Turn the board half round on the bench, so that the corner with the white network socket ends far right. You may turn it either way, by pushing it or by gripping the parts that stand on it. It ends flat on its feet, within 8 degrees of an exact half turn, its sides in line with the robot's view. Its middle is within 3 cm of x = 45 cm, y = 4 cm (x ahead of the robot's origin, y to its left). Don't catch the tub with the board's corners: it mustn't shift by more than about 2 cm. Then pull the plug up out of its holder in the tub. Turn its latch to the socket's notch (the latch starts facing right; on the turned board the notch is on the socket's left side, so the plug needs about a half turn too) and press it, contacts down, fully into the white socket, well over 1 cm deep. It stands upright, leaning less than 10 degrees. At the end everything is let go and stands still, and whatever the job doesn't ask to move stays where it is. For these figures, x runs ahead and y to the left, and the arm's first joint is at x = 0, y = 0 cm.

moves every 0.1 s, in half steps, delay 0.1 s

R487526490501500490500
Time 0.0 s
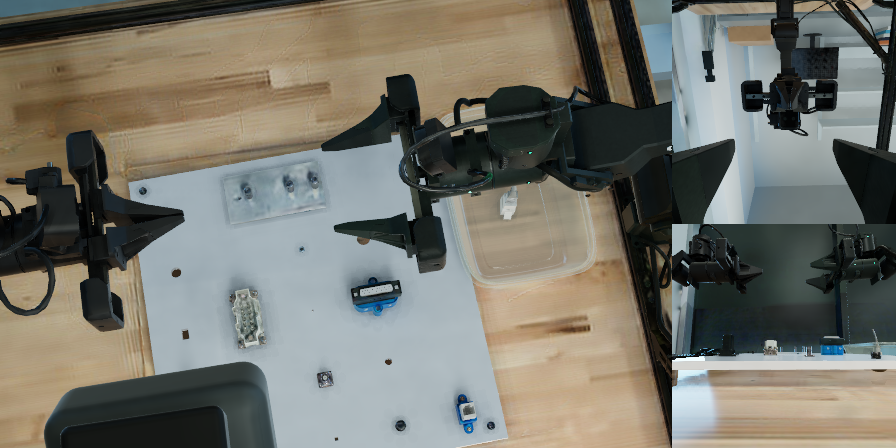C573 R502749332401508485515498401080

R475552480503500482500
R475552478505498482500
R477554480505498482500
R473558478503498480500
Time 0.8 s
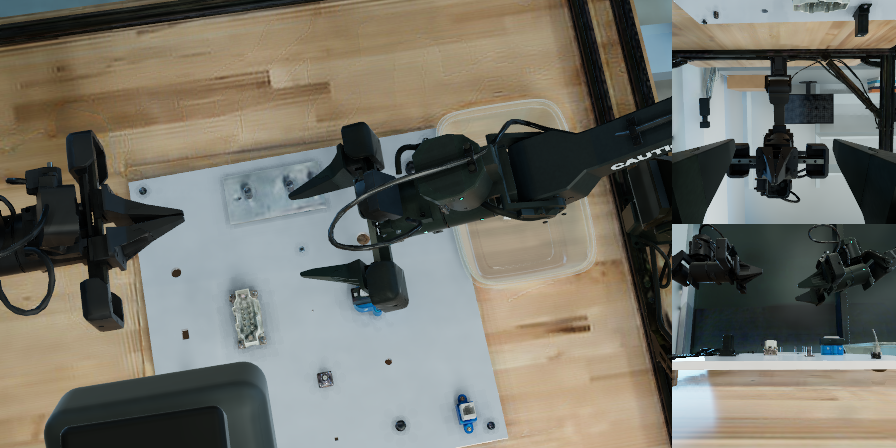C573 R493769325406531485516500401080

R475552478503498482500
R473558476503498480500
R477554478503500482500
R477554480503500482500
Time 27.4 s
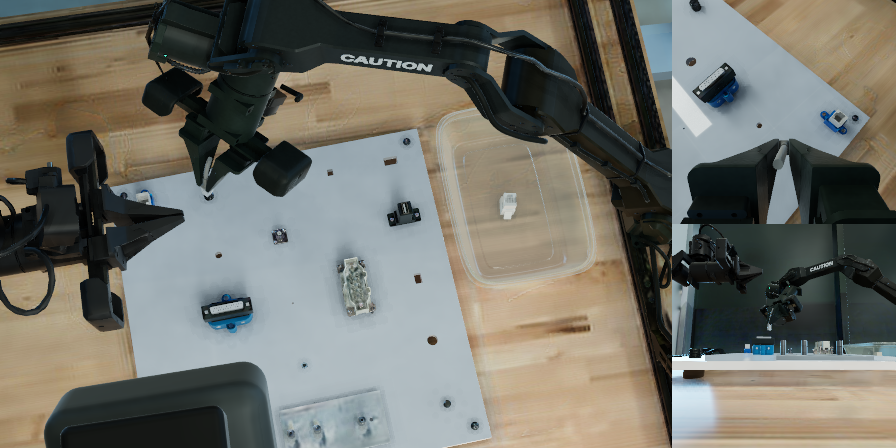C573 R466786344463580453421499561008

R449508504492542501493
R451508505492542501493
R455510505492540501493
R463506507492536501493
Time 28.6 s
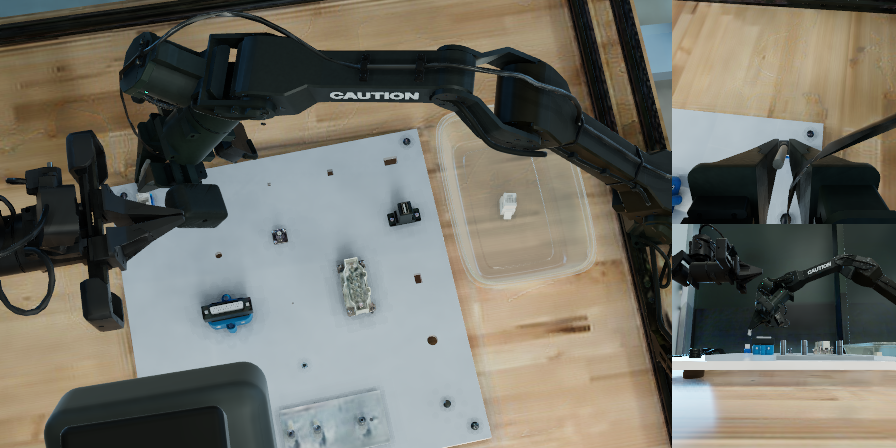C573 R449790346441576473468509594008

R487506504496520499493
R491504503496514499493
R495498503
hold
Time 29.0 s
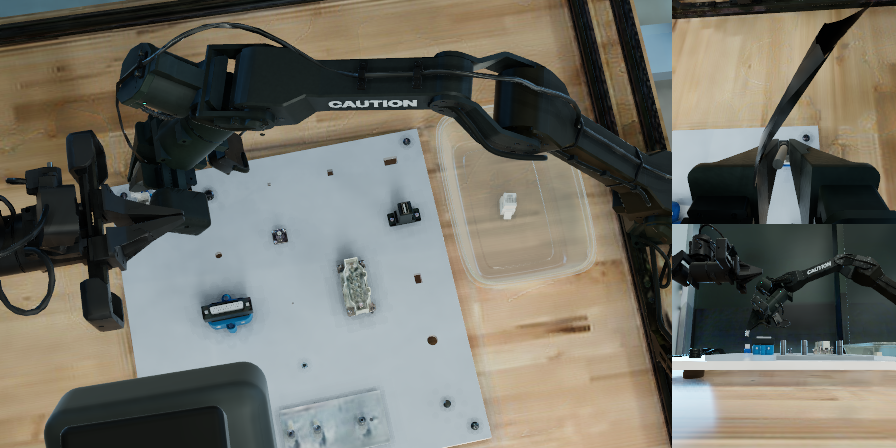C573 R446790347438575478480511597008

hold
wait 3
R503518496
R504532499500498498493
R502526498
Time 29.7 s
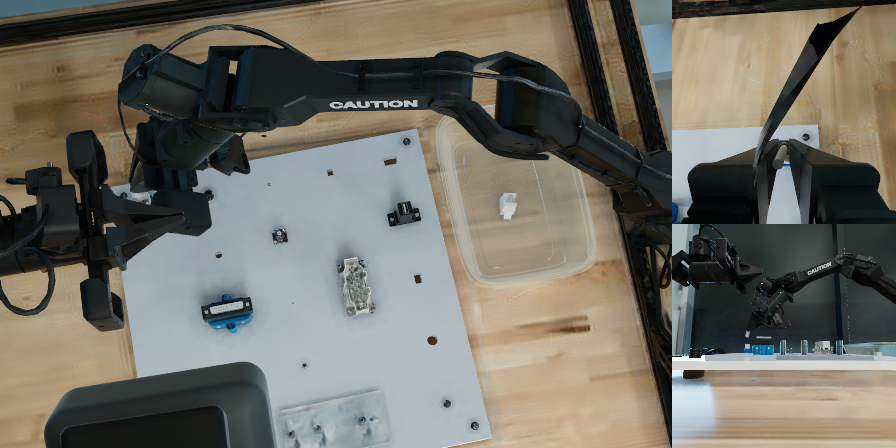C573 R447793347438575478480512597008

R500516498
R498516500
R500516500
R500514502
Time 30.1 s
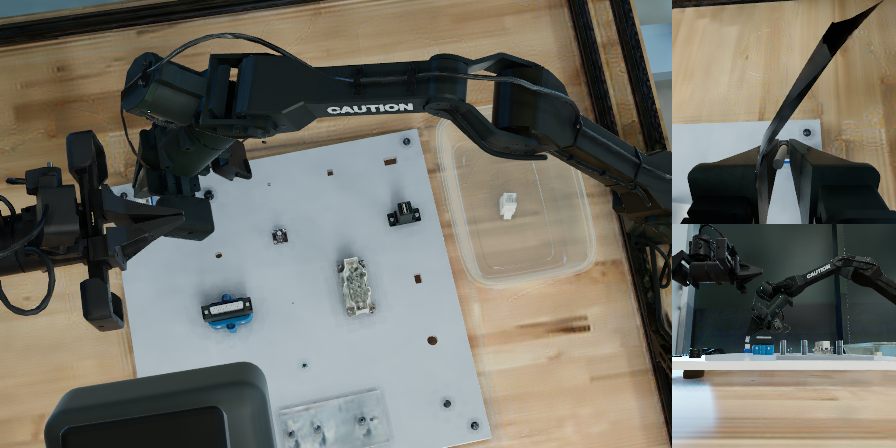C573 R447796346438576478479512597008

R500510500
R502506500
R504506503
R505504505
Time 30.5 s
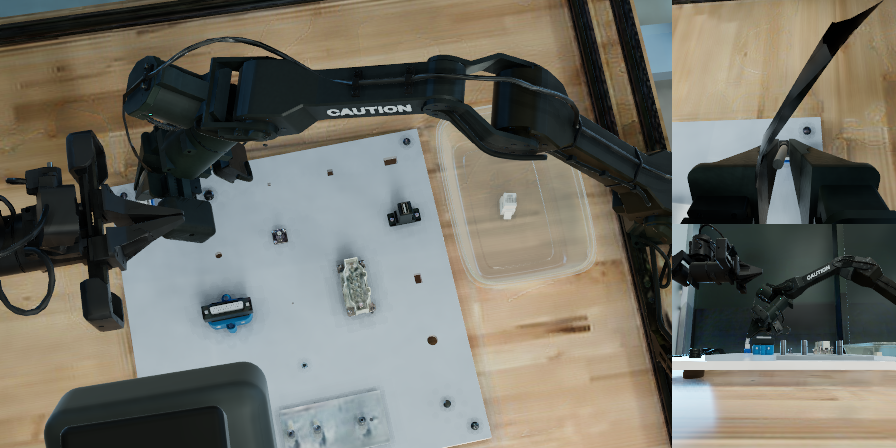C573 R447798346438575478479512597008

R505504505
R505504507
R501504506
R501504508
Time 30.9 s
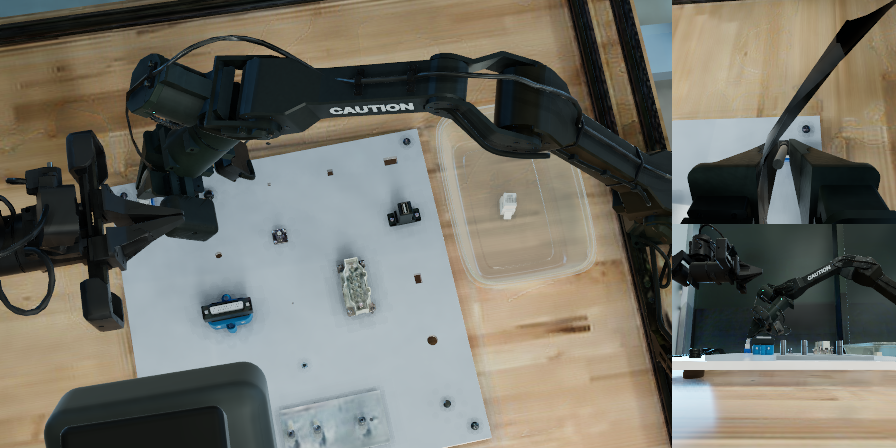C573 R447798347438575477478512597008

R501504508
R499504508
R501508504505500497493
R502508498507500495493
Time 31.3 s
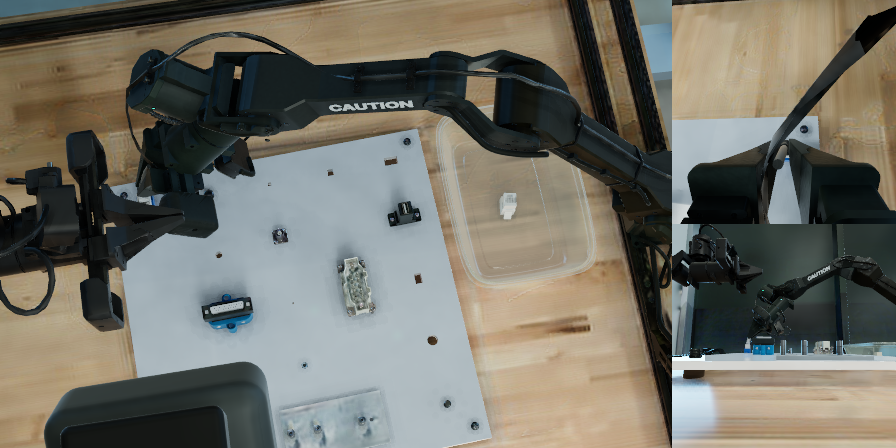C573 R447798348438575477478512597008

R500510498511500494493
R498510498511500492493
R498508500509500493493
R500506498
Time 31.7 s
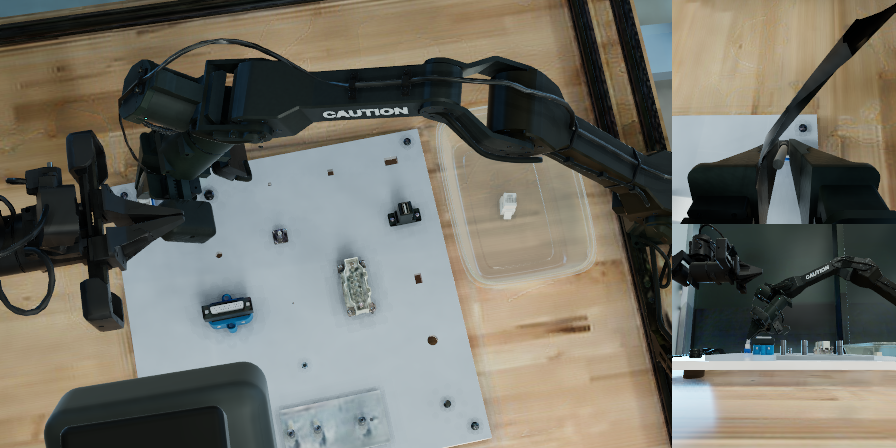C573 R447799347441579482478506597008

hold
hold
hold
R500504500505502497493
R498508498511500492493
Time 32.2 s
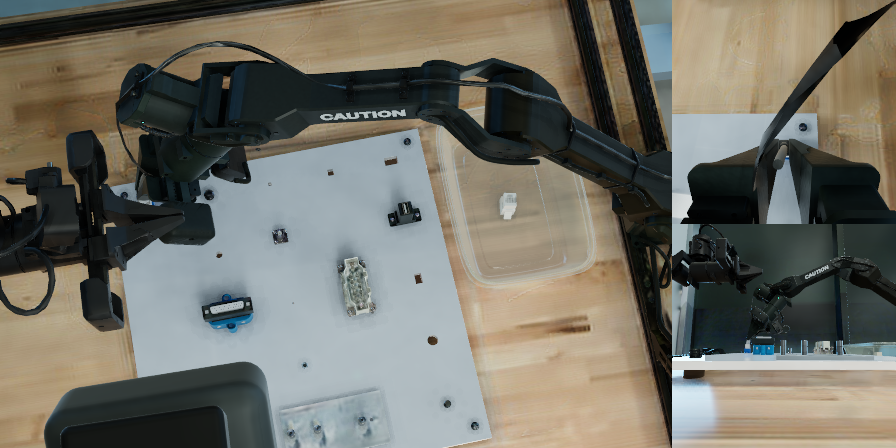C573 R447799347442580483478505598008

R498510500511500492493
R498512500509500495493
R500510502
R500510500
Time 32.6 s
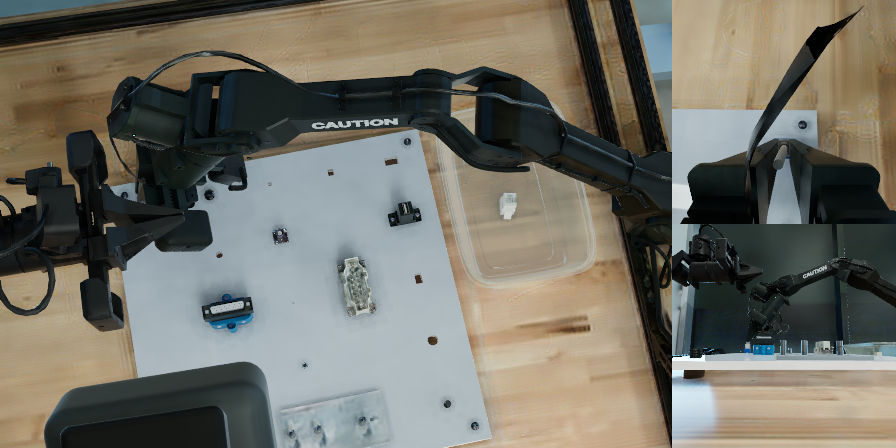C573 R447801347445583488478499598008

R500508500
R502506500
R502506500
R502506500
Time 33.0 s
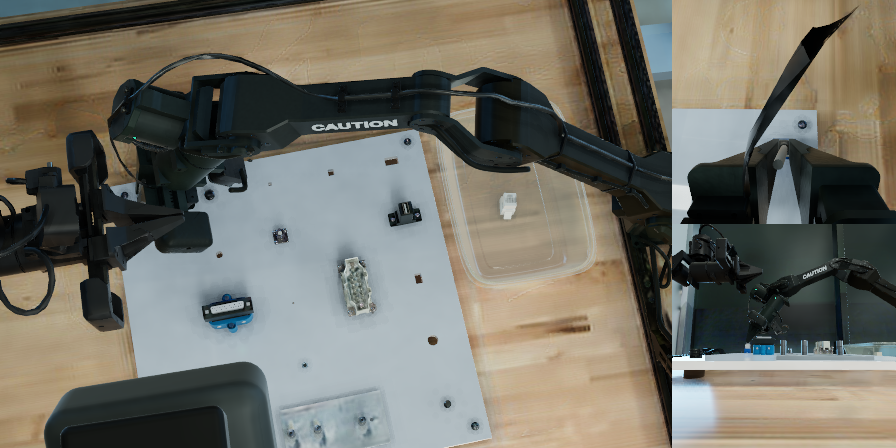C573 R447802347445583489478499598008

R500504500
R500504500
hold
hold
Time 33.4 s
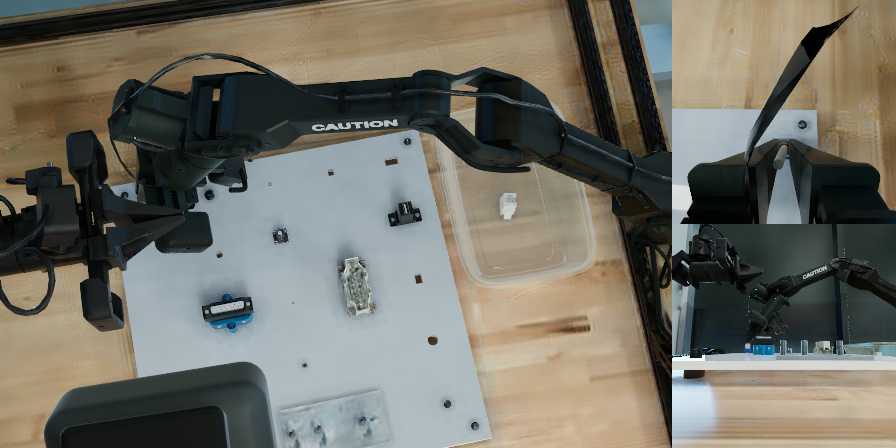C573 R447802347445583489478499598008

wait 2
R500504500
hold
R500500500
R500496500
R500496500500500500518
R500498500500500500518
R500498500500500500515
R500494500
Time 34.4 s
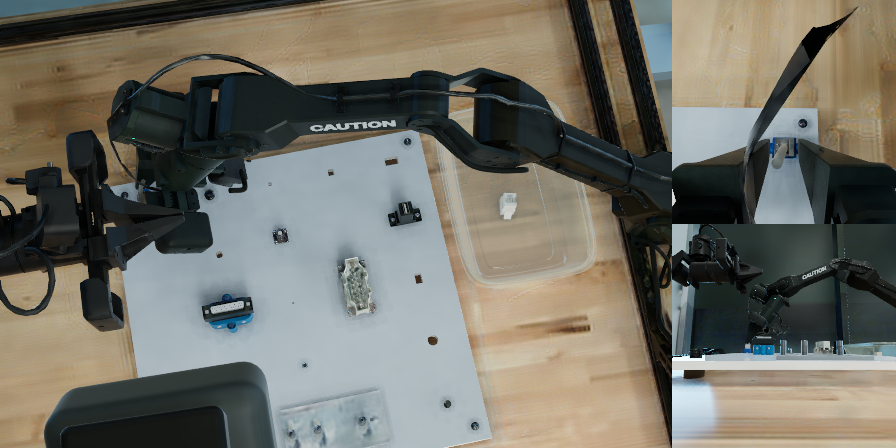C573 R447802347446583488478500598024

R500496500
R500496500
R498494500
R514472502500500500506
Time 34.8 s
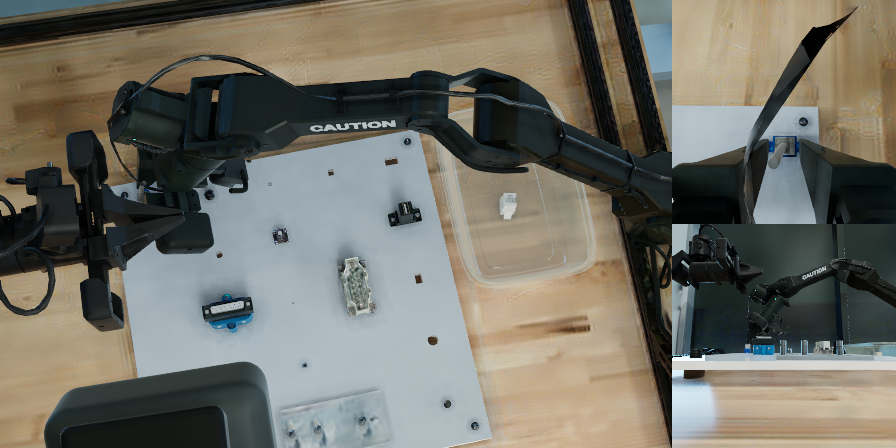C573 R447803347446584488478500598025

R529450506500500502506
R555442510500500502509
R573448513500500500506
R563460509500500500508
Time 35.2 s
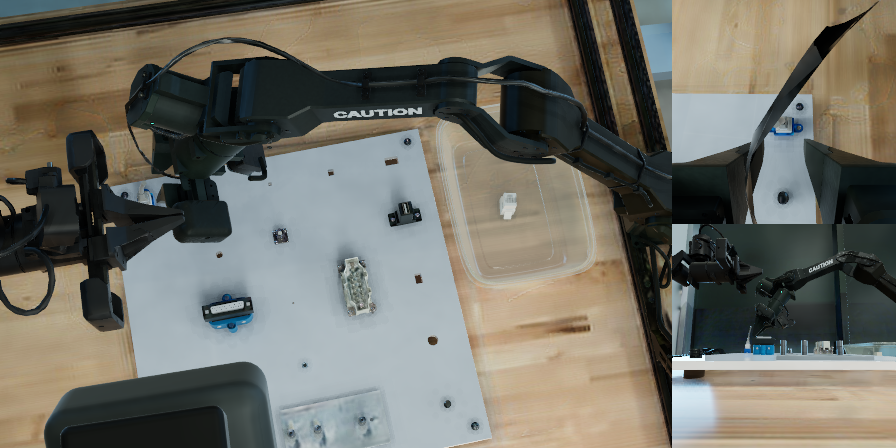C573 R455795348446584489479499598034

R542472506500500502505
R528480504
R522484501
R518484501
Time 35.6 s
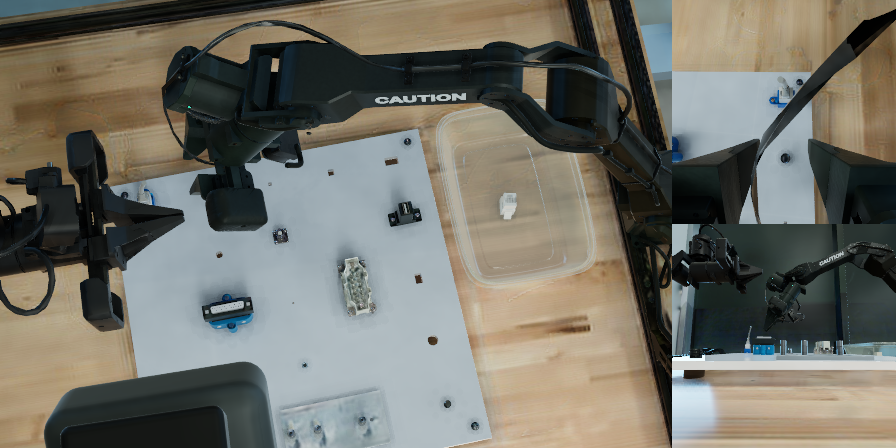C573 R464789350446584489479500598039

R514486502
R512488502
R510490501
R510490501
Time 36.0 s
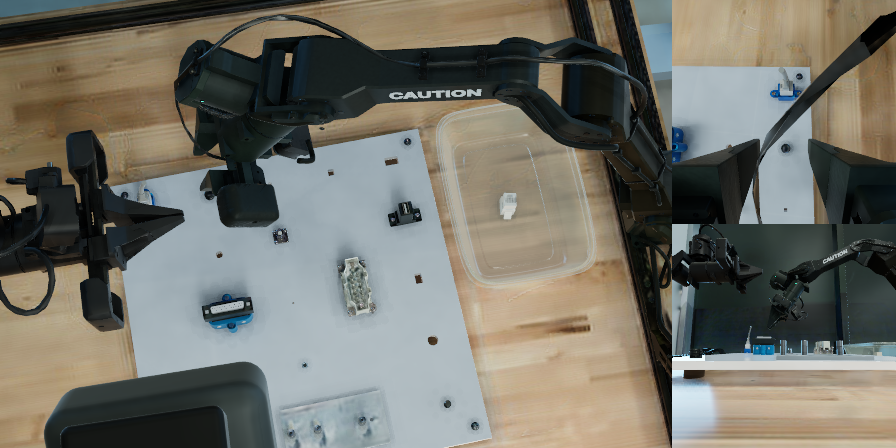C573 R467788350446584489479500598039

R510488501
R508490501
R504492501
R500494500
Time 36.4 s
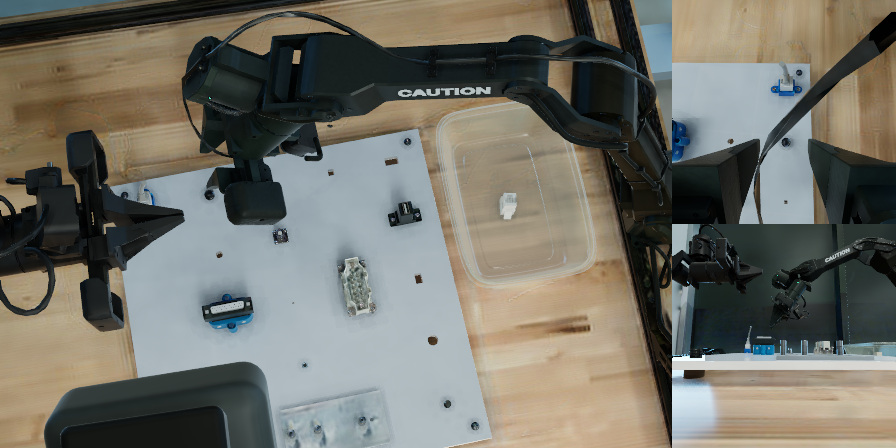C573 R468787350446583489479500598039

R500494500
R500494500
R500494500
R498494500
R498494500
R500496500
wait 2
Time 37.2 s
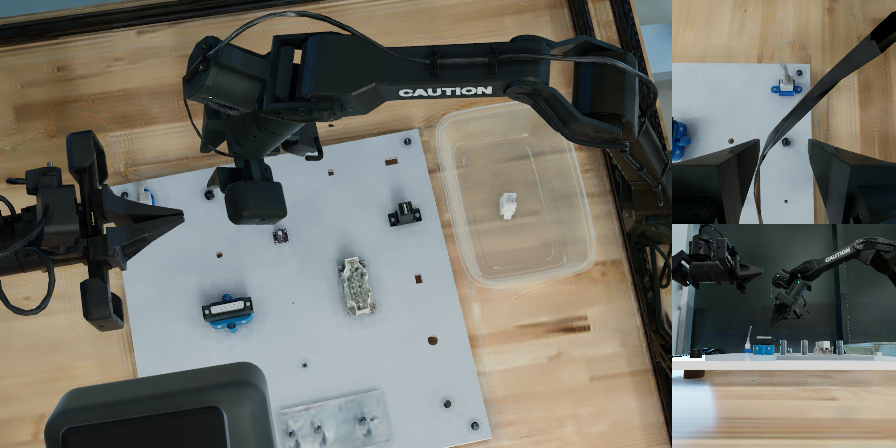C573 R468787350446583489479500598039

hold
hold
hold
hold
hold
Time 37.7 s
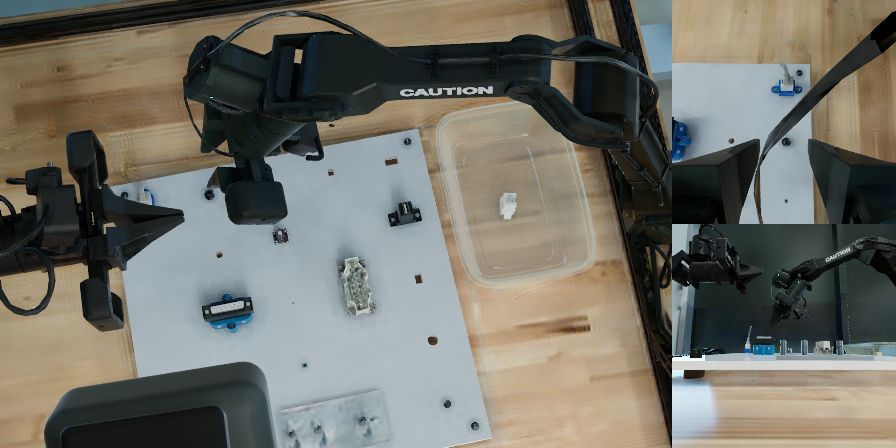C573 R468786350446583489479499598039

hold
hold
hold
hold
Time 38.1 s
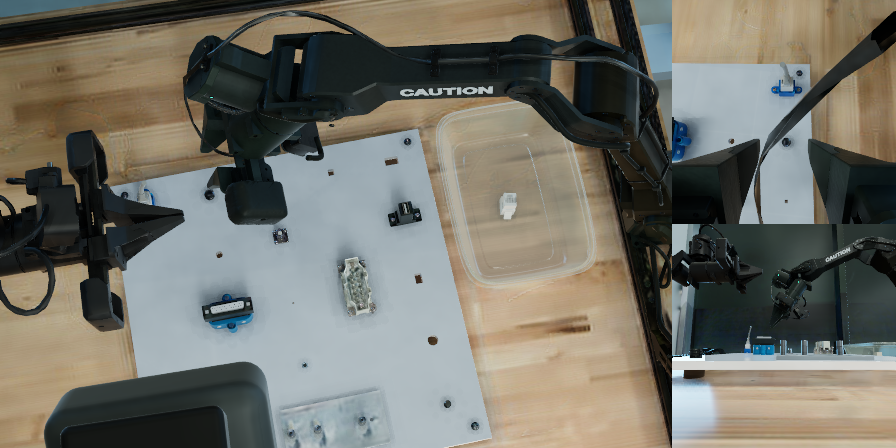C573 R468786350446583489479499598039

hold
hold
hold
hold
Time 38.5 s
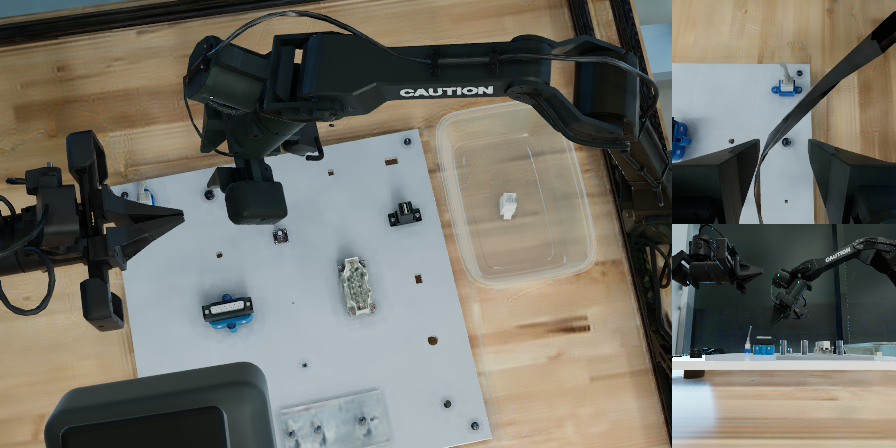C573 R468786350446583489479499598039

hold
hold
hold
hold
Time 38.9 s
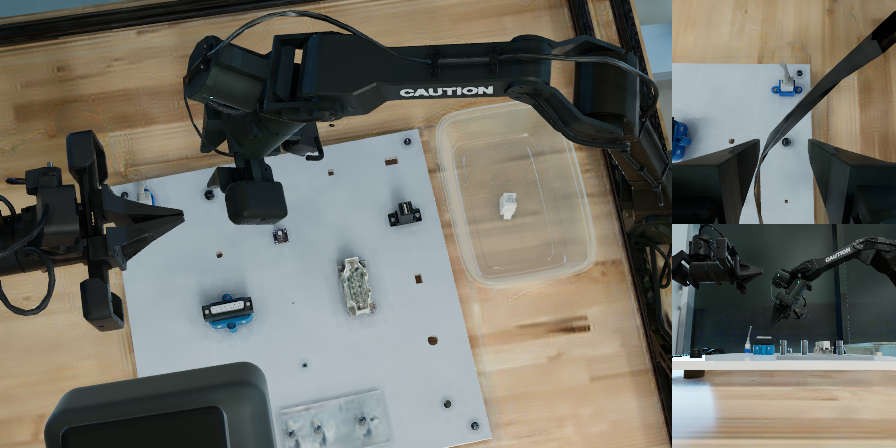C573 R468786350446583489479500598039

done
